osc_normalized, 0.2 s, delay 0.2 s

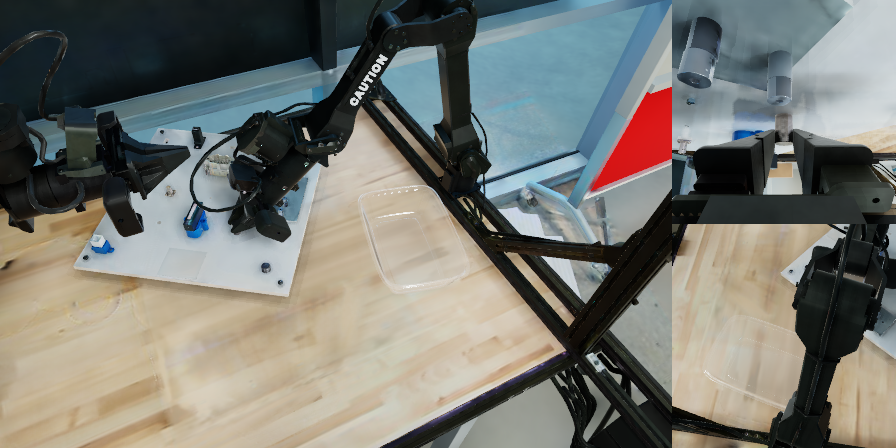R 436 -72 49, 73 -5 -68, 7 100 0, 16. Camera 513 516 711, -28 -59 -76, -91 42 0

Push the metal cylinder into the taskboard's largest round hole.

[-0.002, 0.000, -0.001, 0.000, 0.000, 0.000, 1.00]
